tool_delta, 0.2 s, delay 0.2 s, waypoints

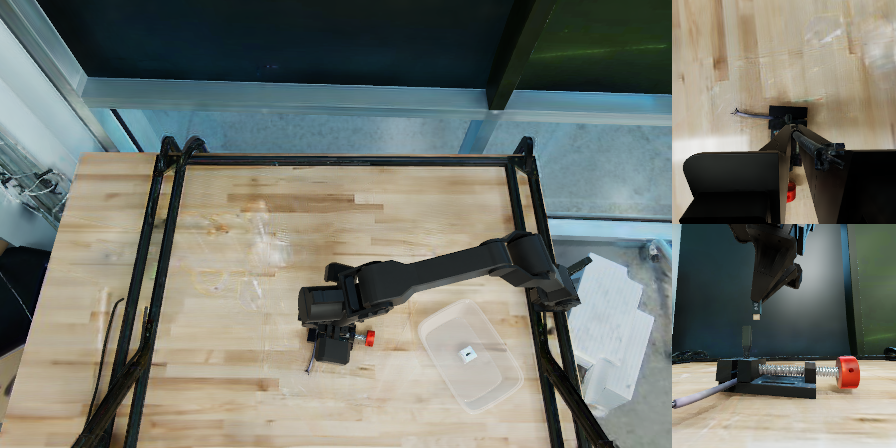R -27 927 225, -39 92 4, 11 0 99, 5. Camera 1045, 0 90 43, 100 0 0

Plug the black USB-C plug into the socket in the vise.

R506498505500500500495
